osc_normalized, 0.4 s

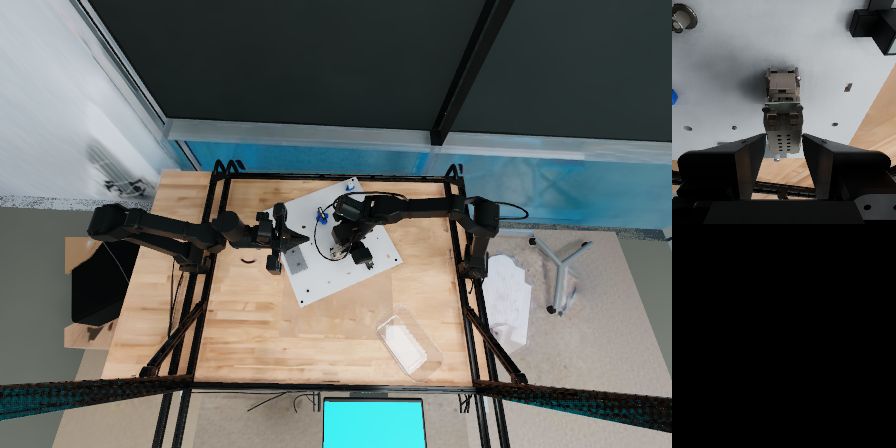R 441 -44 102, 46 21 -86, -41 91 1, 33. Camera 460 311 1051, 0 -42 -91, -100 -3 1

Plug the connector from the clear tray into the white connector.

[0.000, -0.005, -0.061, 0.000, 0.000, 0.000, 1.00]
